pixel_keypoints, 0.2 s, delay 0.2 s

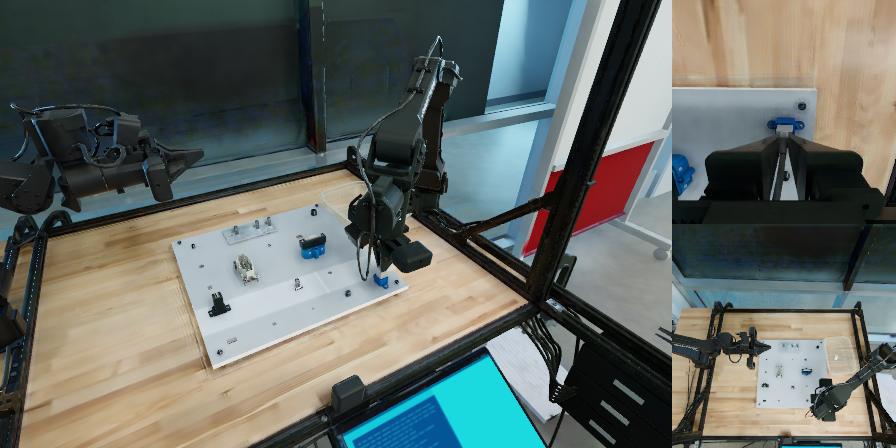R 90 77 741, -4 82 57, 48 52 -71, 8. Camera 536, 0 -85 -53

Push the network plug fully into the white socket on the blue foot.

R555481499540547511555571488
